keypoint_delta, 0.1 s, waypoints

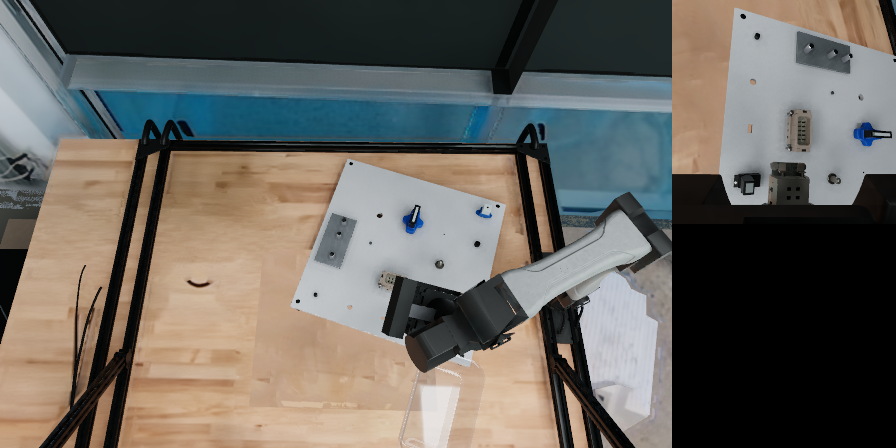R 177 884 236, -35 83 44, 26 -36 89, 32. Camera 1037, 0 91 42, 100 0 0

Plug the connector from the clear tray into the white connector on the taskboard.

R479521582521496524503520468
